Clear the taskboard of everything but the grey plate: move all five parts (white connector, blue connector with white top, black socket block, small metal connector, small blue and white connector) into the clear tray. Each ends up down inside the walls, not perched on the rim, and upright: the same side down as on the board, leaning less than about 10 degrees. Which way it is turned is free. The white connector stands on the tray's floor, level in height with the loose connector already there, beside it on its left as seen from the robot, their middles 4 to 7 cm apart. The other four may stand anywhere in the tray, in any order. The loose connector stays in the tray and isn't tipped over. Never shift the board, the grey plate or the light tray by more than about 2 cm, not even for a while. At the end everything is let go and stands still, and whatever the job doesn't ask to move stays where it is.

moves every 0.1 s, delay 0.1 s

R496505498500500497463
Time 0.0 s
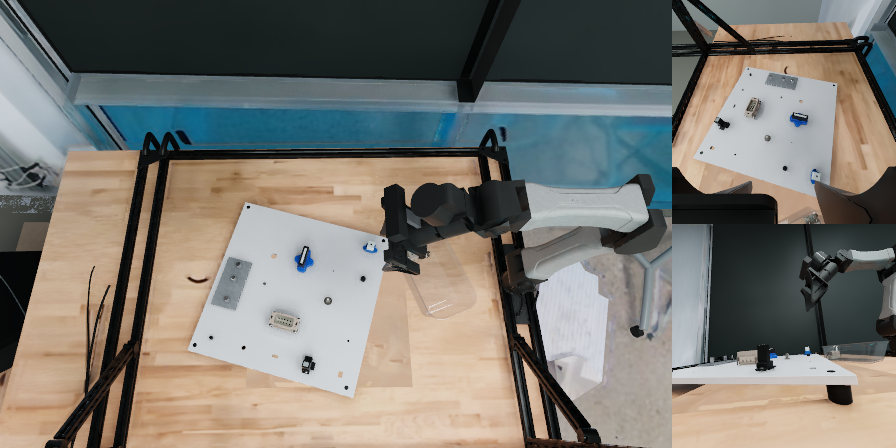C568 R530712322426567498498501600074

R492511496500499494463
R484523491501499488477
R479538488502498481500
R483542489502499480508
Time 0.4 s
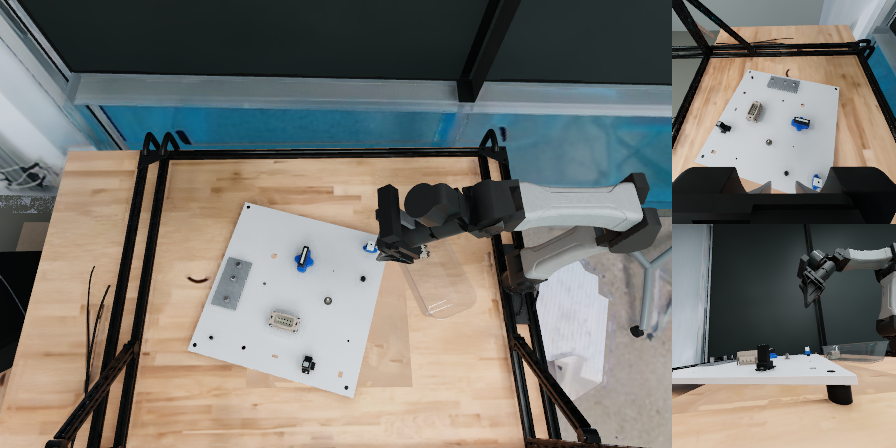C568 R523713320428569496495501600040

R488546491502500477500
R490545492503501476500
R489542491503501477500
R490547490503500475500
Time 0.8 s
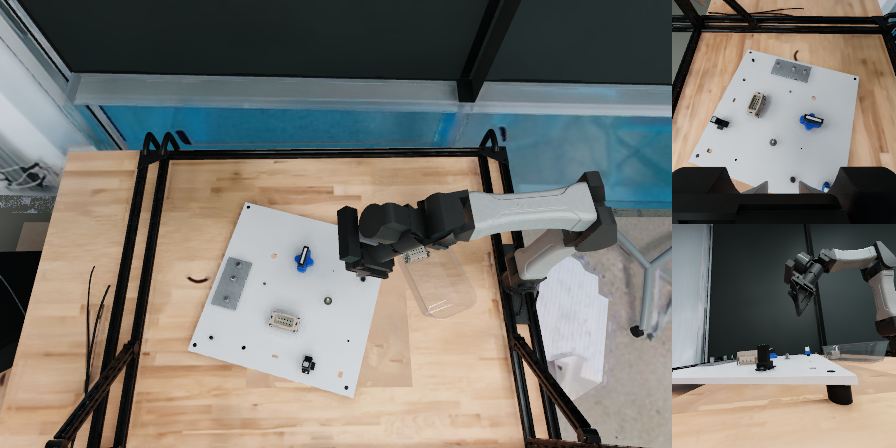C568 R516722316439579495493501600036

R493549491503500474500
R494546492503501474500
R498543493503501476500
R503538494503501478500
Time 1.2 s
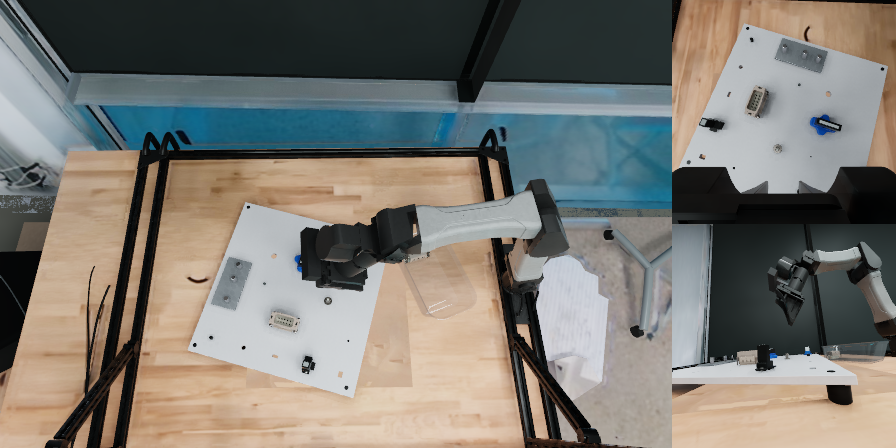C568 R507733312455589495491501600036

R507533496503501480500
R508530497503501481500
R509528498503501483500
R511527498503501484500
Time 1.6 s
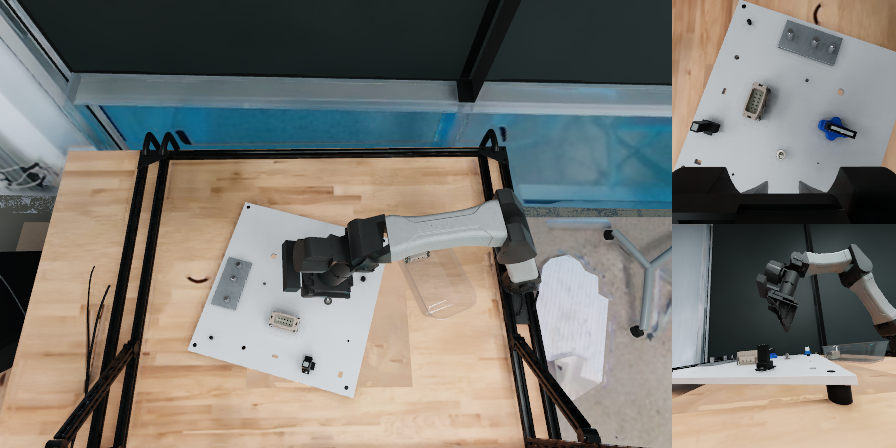C568 R503738310463593496490501600036

R513524500503501486500
R513522500503501486500
R511522500503501487500
R509524499503501487500
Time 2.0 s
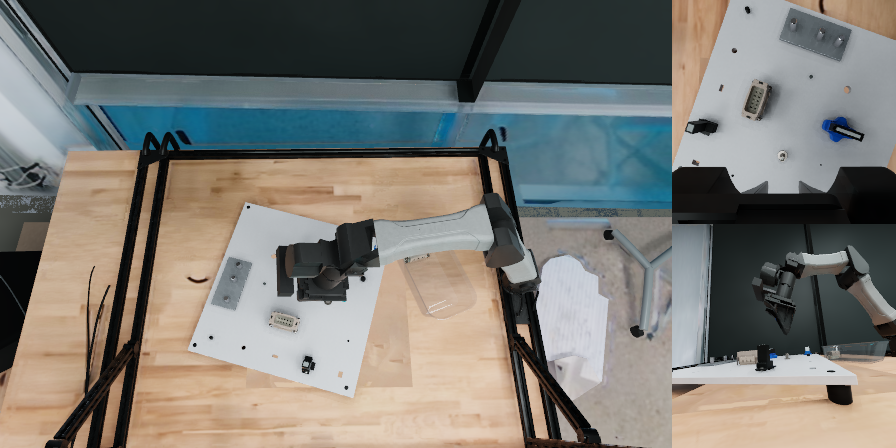C568 R503740310468595496490500599036

R509526499503501486500
R511524500503501487500
R513521501502502488500
R515518502502502489500
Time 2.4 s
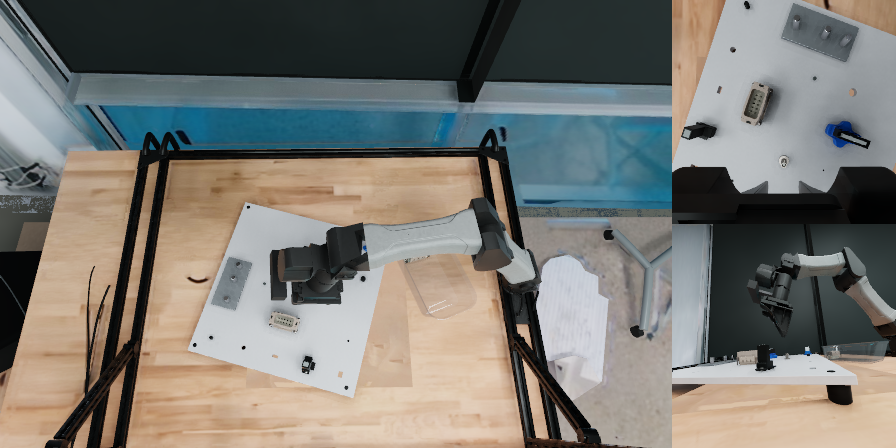C568 R502742309471596497489500599036

R514516501502502490500
R513516501502502491500
R512517501502501491500
R511516501502501492500
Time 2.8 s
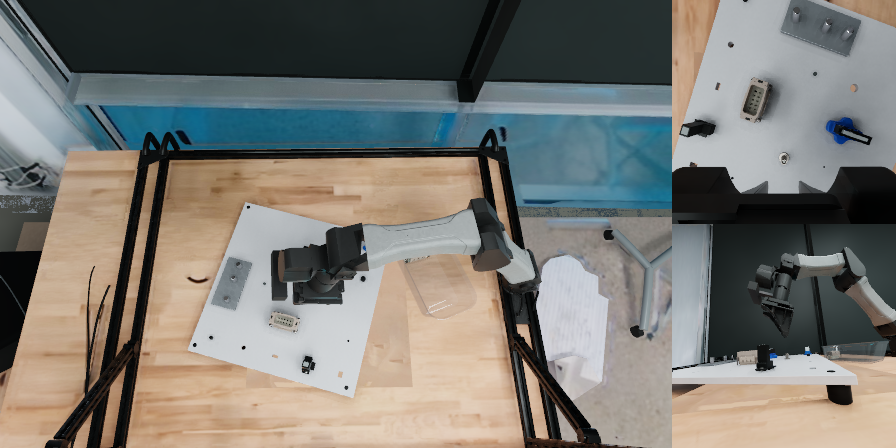C568 R503743309473596497490500600036

R508512501502501494500
R505505501501501497500
R502501501
hold
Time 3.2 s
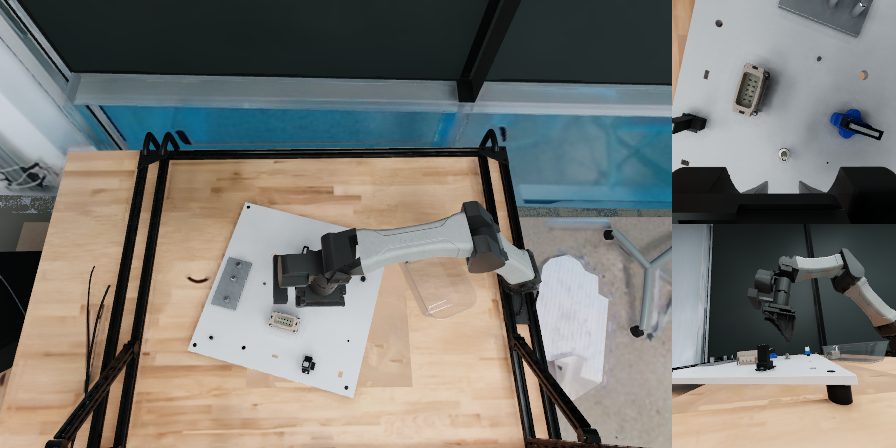C568 R505746309480598499491499600036

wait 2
R499505501
R498510501
R496518501
R492523501
R488524501
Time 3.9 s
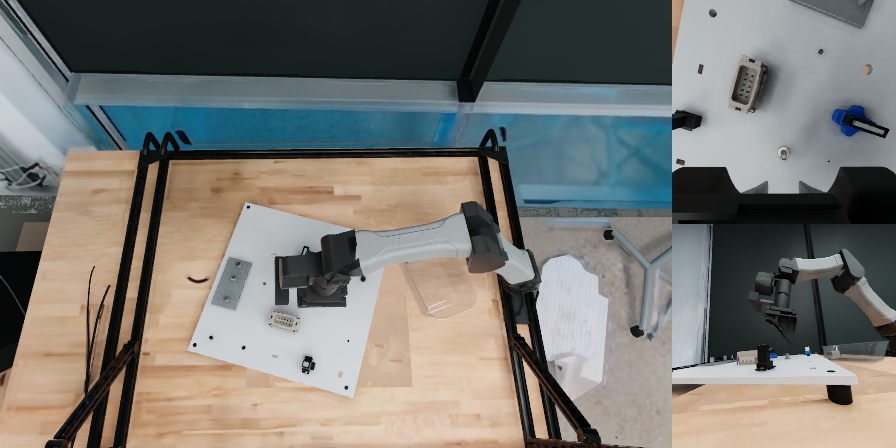C568 R507749309482598499491499600036

R488521501
R488520501
R489518500
R489517500
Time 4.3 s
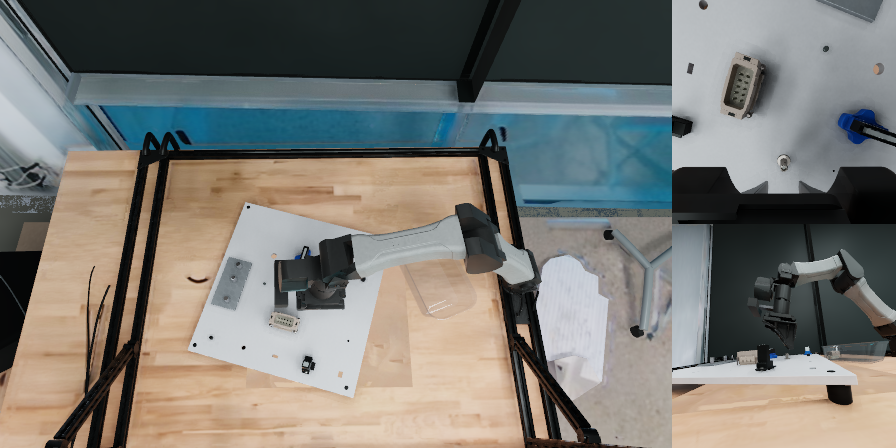C568 R505753309481598499491499600036

R490517500
R491517501
R492514501
R493513501
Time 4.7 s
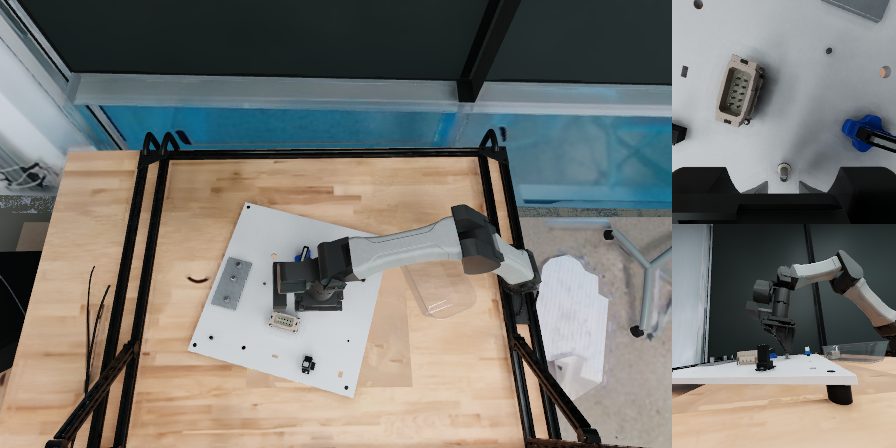C568 R504756309481598499491499600036

R493513501
R493512501
R494510501
R494509501
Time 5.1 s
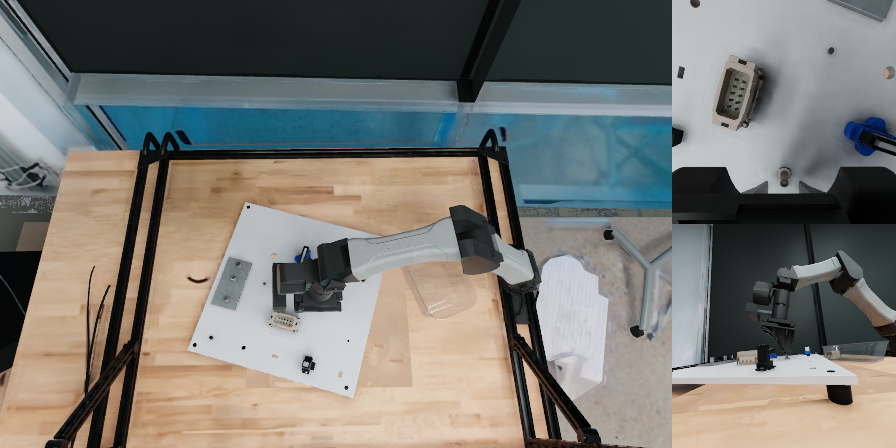C568 R504757309480598499491499600036

R495508501
R495508501
R495508501
R496507501
R497505500
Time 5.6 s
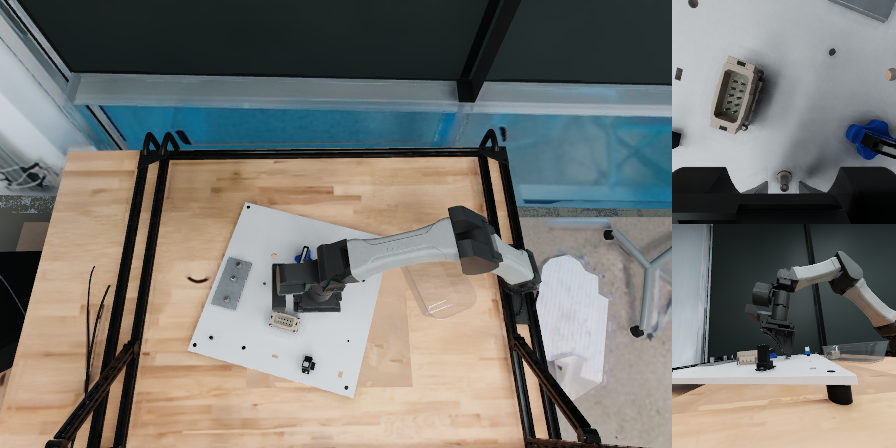C568 R503759309480598499491499600036

R498502500
hold
hold
hold
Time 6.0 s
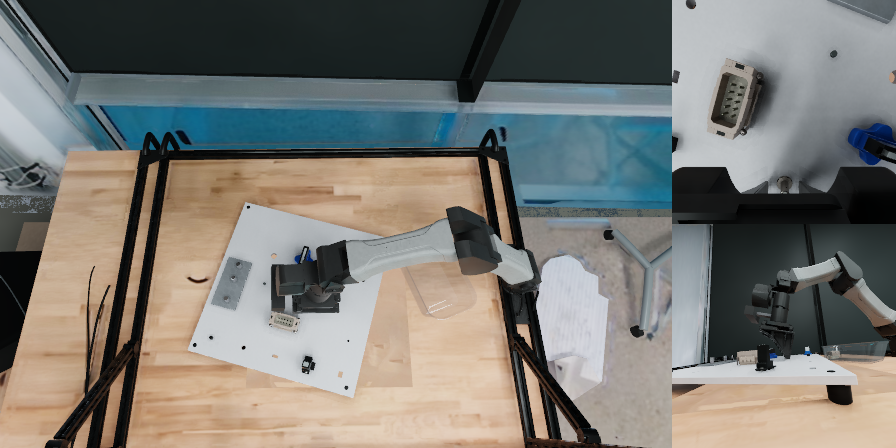C568 R503760309479598499491499600036

hold
R500499501500500499472
R500500501500500499472
R500499501500500499485
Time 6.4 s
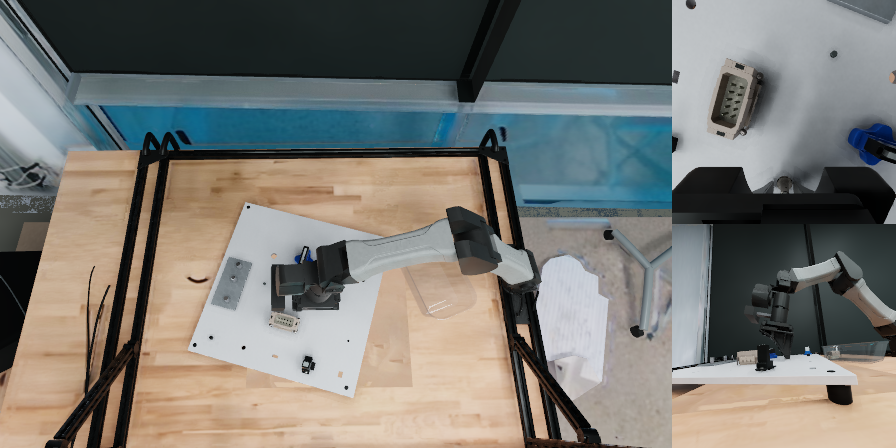C568 R503760309479598499491499600015

R500498501500500499494
R500498501500500499494
R500498500500500499494
R501494501
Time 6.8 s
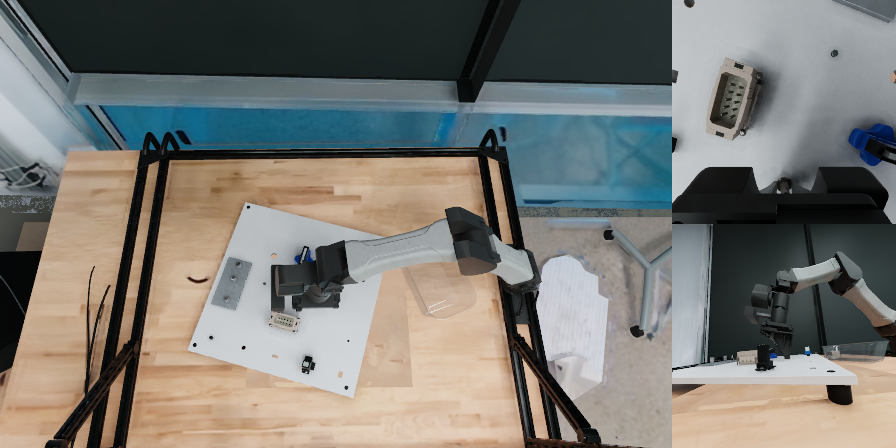C568 R503760309480598499491499600015

R502489501
R512475503500499500490
R520463505
R532457508500497501490
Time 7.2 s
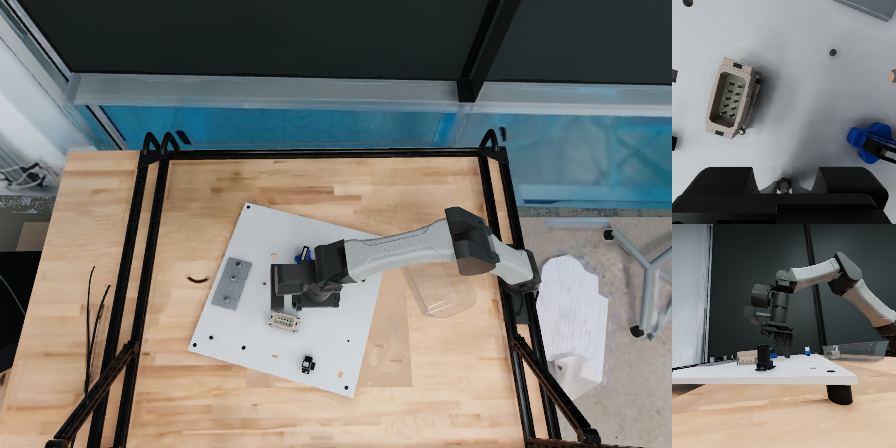C568 R503759309481598499491499600015

R540451510500496503490
R546452511499495503490
R547462511499495503490
R548475511499495502490
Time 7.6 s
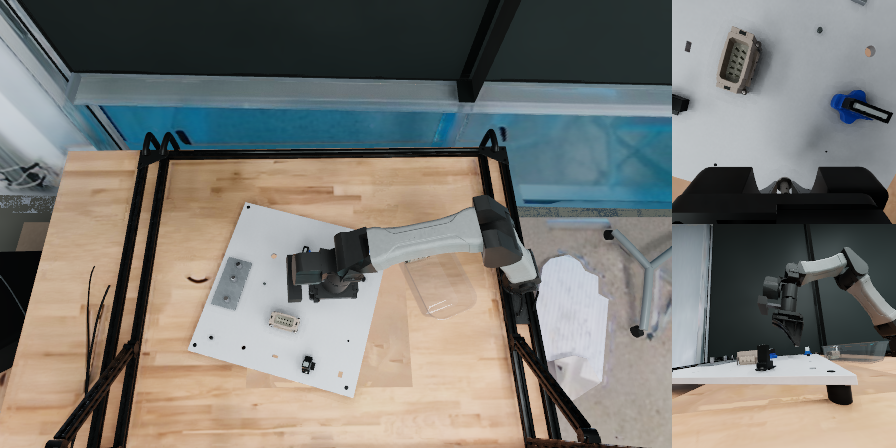C568 R515748313481598499489498599015

R550483511499495501490
R535486506499495503490
R531485505498495505490
R533485505498495506490
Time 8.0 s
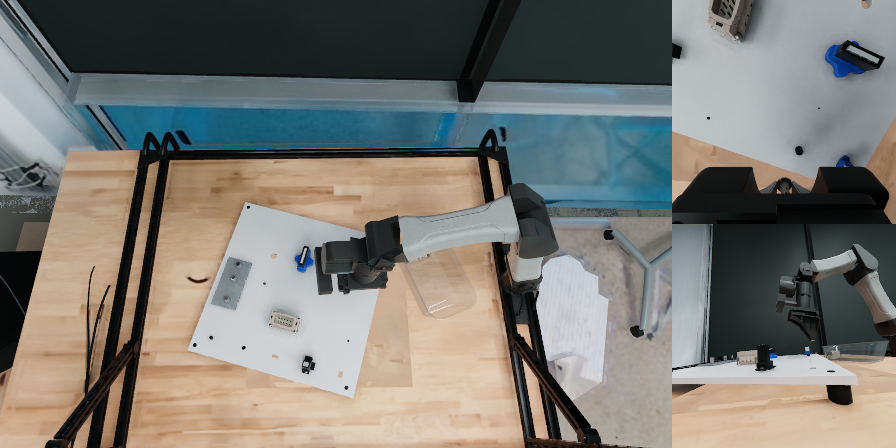C568 R529746317485599500485498599015

R540486508498495506490
R531487505497495506490
R530487505497495507490
R532490505497495506490
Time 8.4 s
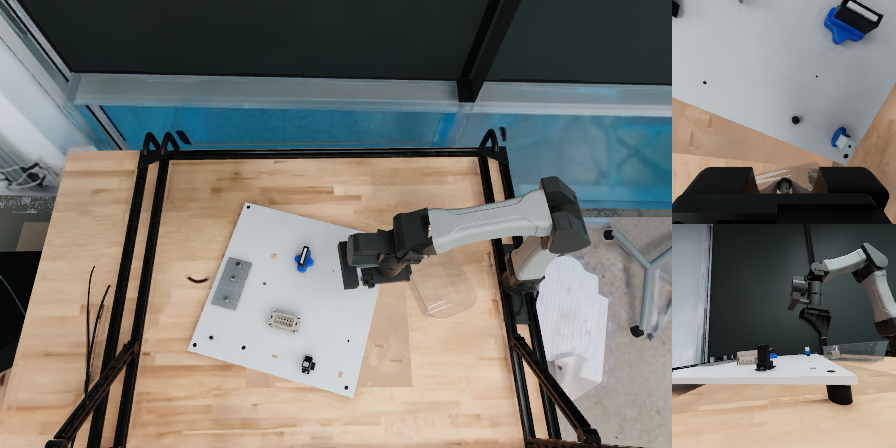C568 R540744320485599500483497598015

R541491506497494505490
R532491504497495505490
R534491504497494504490
R539493504497494503490
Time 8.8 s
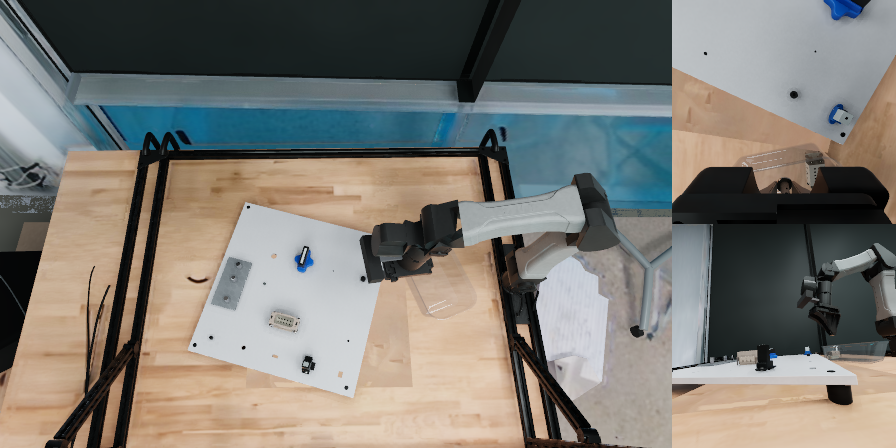C568 R551742324481598499479497598015

R546495505497494501490
R542494504498495501490
R537495502498495500490
R533498501498495500490
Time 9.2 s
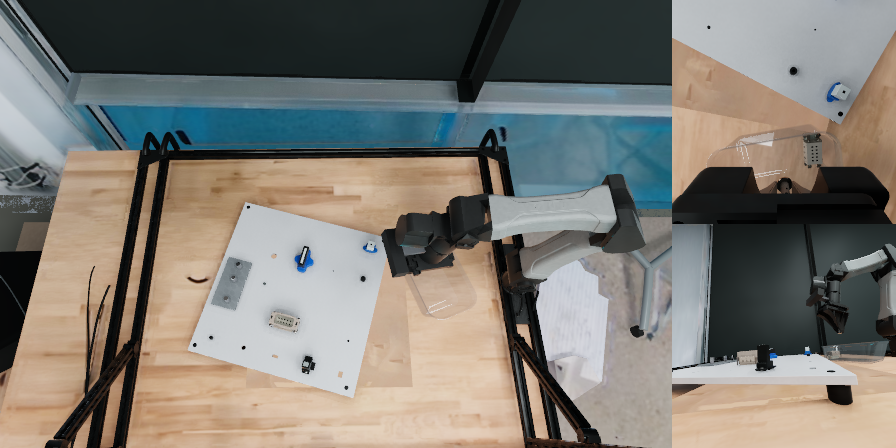C568 R561740327479598498477497597015

R531500501497496499490
R528500500497496499490
R524499499497496500490
R522500497497496500490
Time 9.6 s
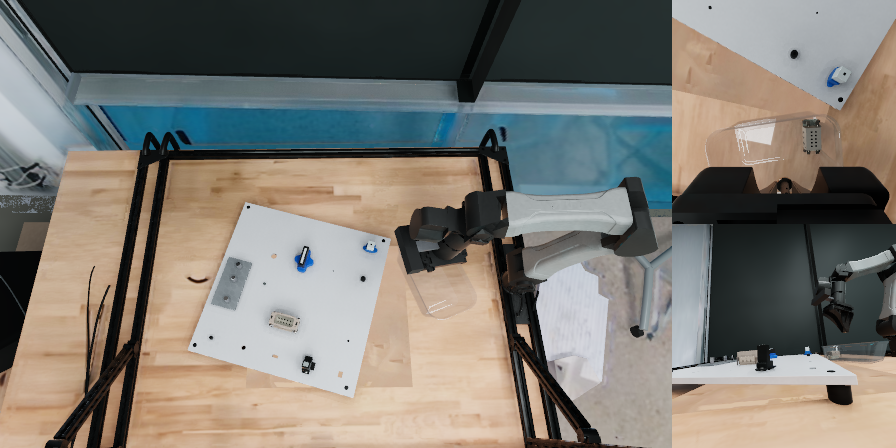C568 R566739328480598498475497597015

R521500497497497500490
R520501497498497500490
R520501497498497499490
R518501496498497499490
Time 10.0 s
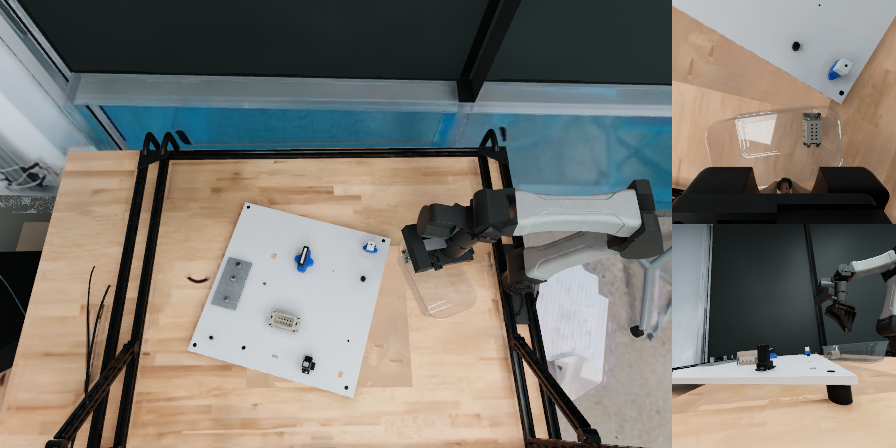C568 R570739329480598497473497596015

R515501496498498500490
R513501496497498500490
R512502496497498500490
R511502495
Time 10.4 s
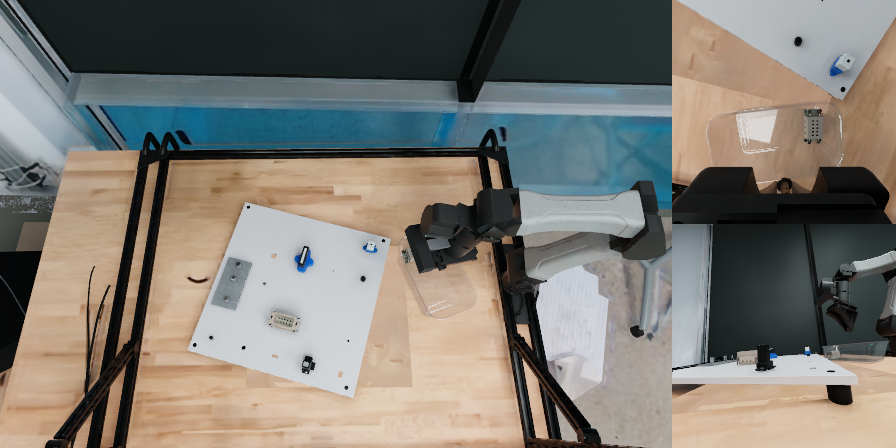C568 R571739330480598497473497596015

R510502494
R509501495
R505500497
R502500498
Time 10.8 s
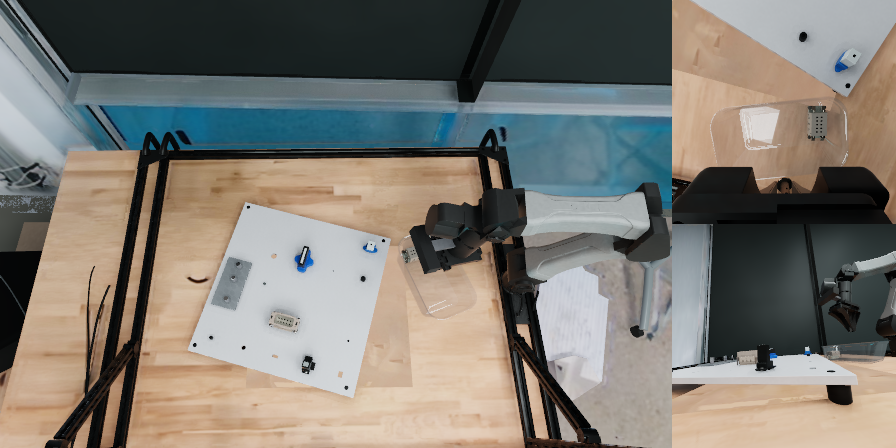C568 R573739328480598495471499596015

hold
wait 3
R496503498
R492506495501499500490
R483513490501497500490
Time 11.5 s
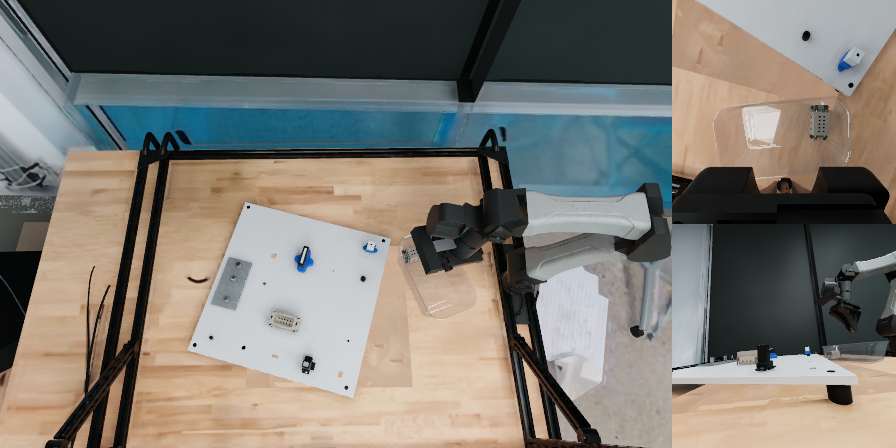C568 R574739328481598494470500595015

R473520486501495501490
R467527486501497502490
R464530487501498504490
R468533492501501506490
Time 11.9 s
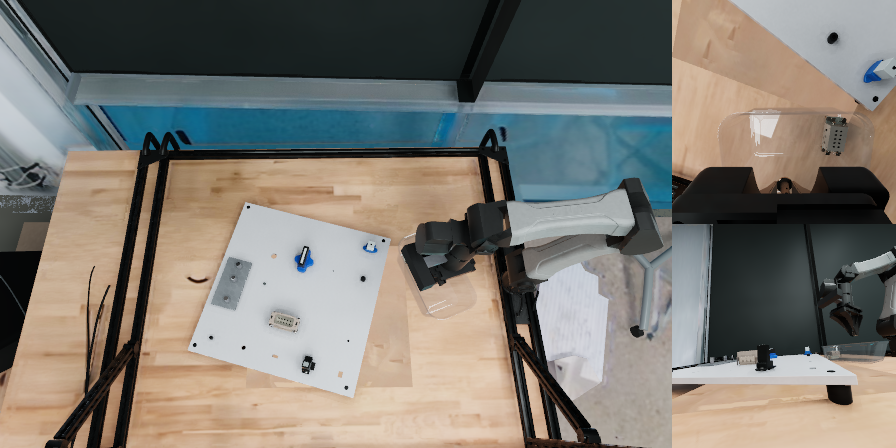C568 R571746323486599492462502592015

R472533495501502507490
R477524498501504507490
R478521499501503507490
R479519500501503507490
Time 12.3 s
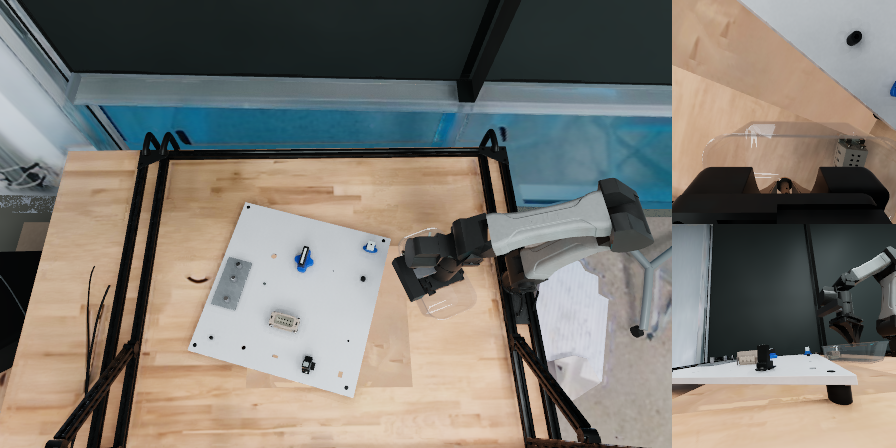C568 R568755322486599492461502592015

R482520500501503506490
R485519500501503504490
R484515500501503505490
R484513500501503505490
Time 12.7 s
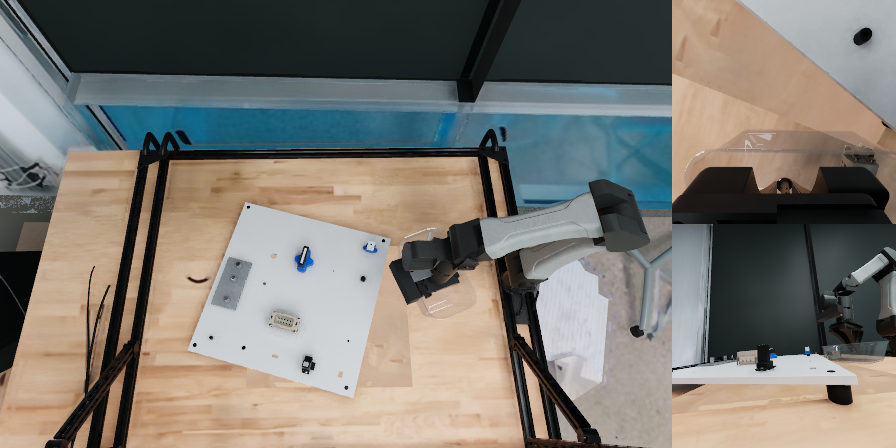C568 R567760321485599492461502592015

R485512500501503505490
R488511501501503504490
R492510502501503504490
R494509503501503503490
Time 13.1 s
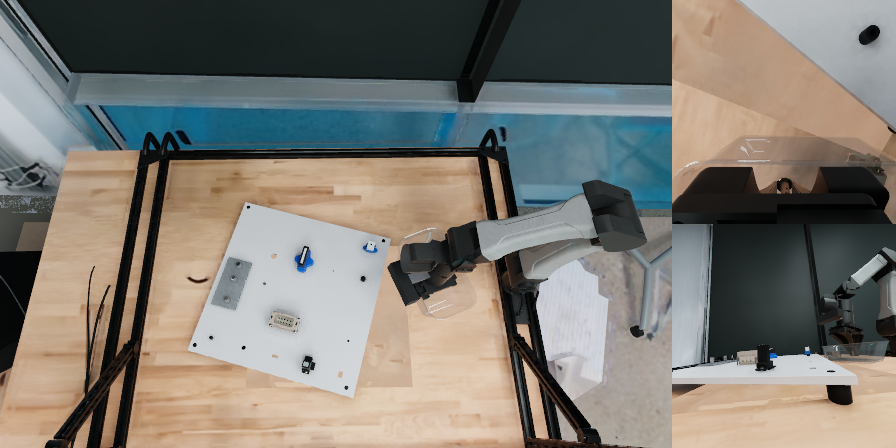C568 R566763321484598492461501592015

R492506502501503503490
R490503502501503504490
R488501501501503505490
R489501501501503504490
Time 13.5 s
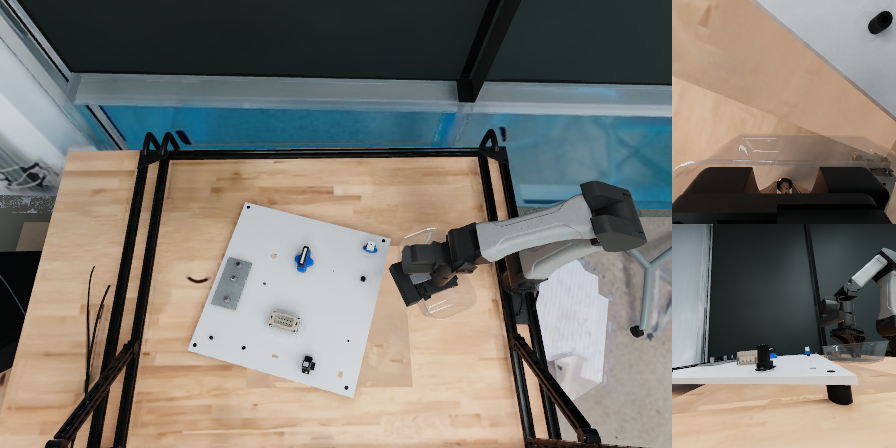C568 R567765321484598492461501592015

R489501501501503504490
R489501502501503504490
R491501502501503503490
R494501501501502502490
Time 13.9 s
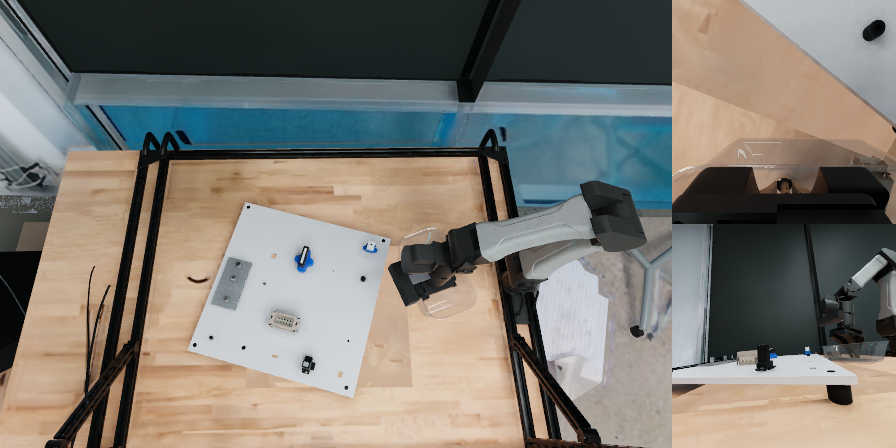C568 R566765321482598492461501592015

R497501501
R499501501
hold
hold
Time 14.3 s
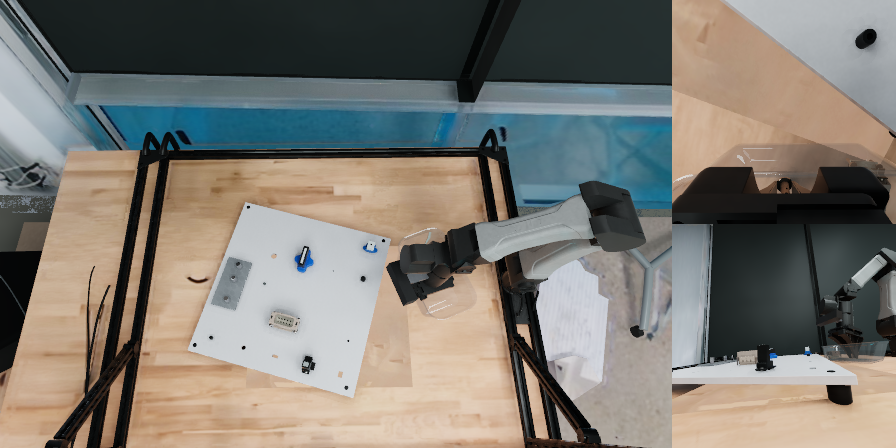C568 R564765321480598492463500593015

hold
hold
hold
hold
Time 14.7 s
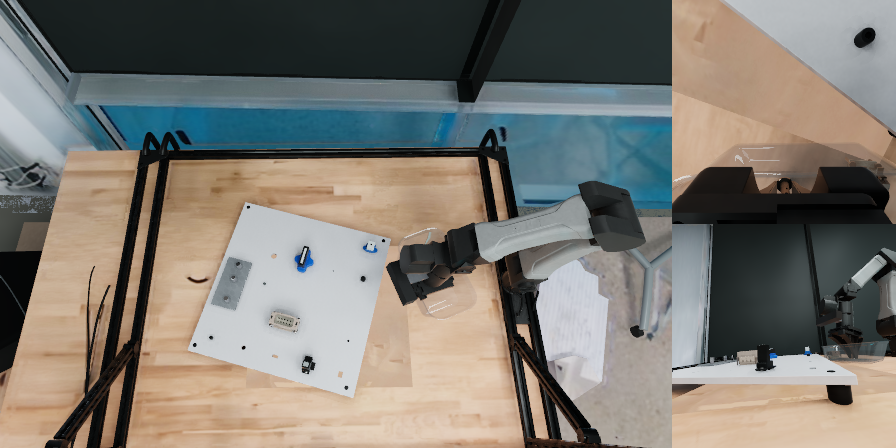C568 R564765321480598492463500593015

hold
R500500500500500500514
R500500500500500500511
R500500500500500500510
R500500500500500500495
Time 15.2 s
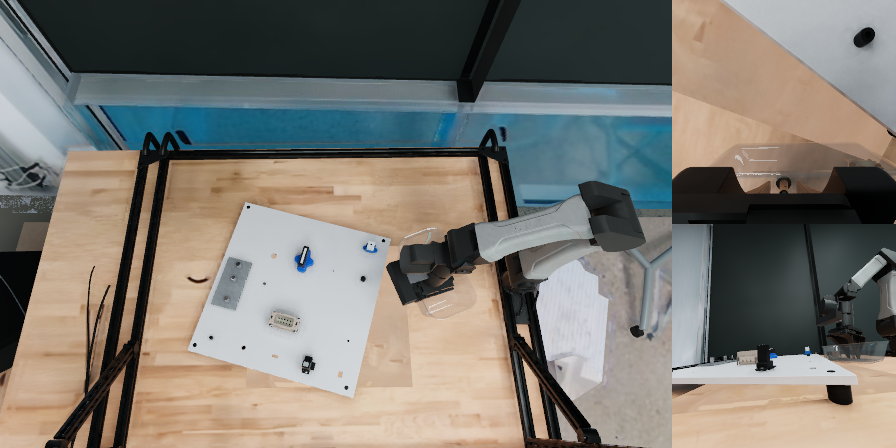C568 R564765322480598492463500593026

hold
hold
hold
hold
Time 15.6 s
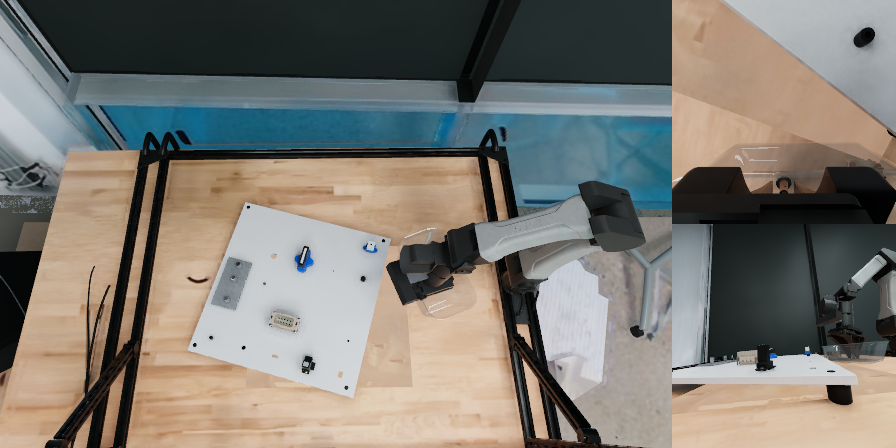C568 R564765322480598492463500593025

R500493500
R501487500
R500471500
R498455499
R486444496
R479442493500502502500
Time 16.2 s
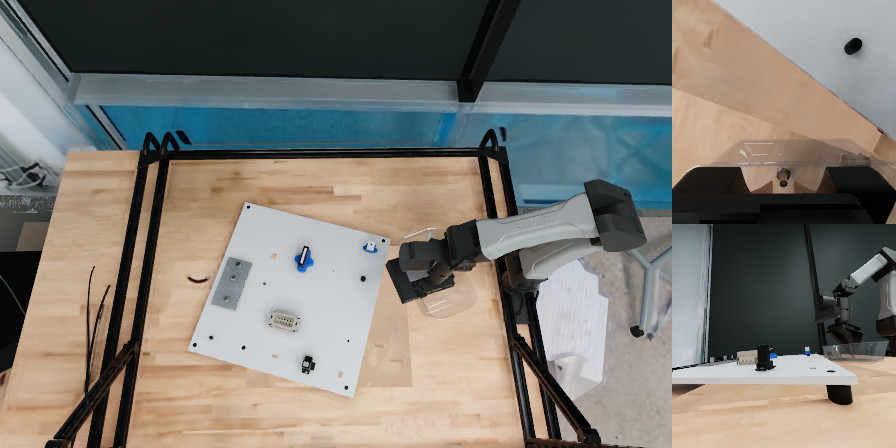C568 R562757321479598492463499593025

R475457489500504501528
R474474486500507499528
R473487486500509498515
R483492491500507498500
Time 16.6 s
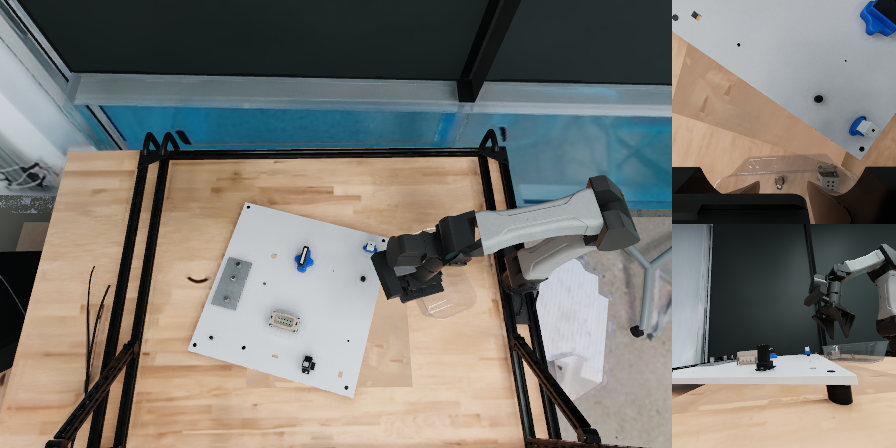C568 R550746317475597493467498594052

R477491491499509501500
R471492489499510503500
R460492485499511505500
R466493487499509505500
